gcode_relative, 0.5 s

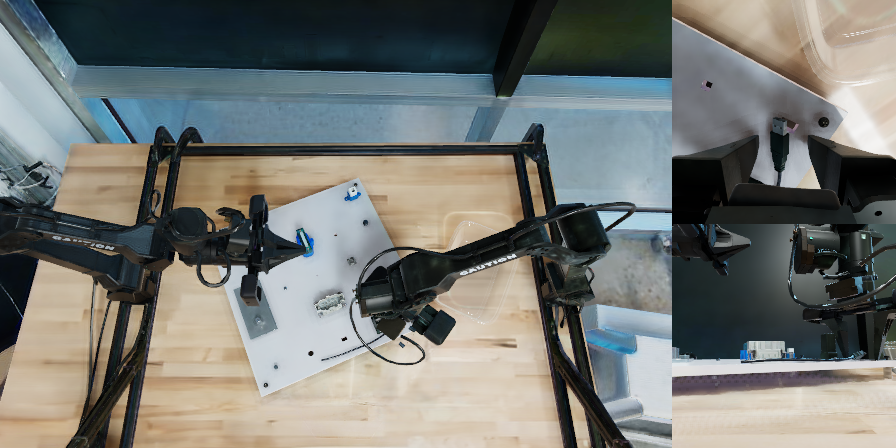R 337 47 41, -2 0 -100, -77 64 1, 44. Camera 476 293 1029, 0 -42 -91, -100 1 -1

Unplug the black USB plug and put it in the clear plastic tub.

G91 G1 X1.4 Y-1.2 Z0.7 A0.0 B0.0 C-0.3 S0.0
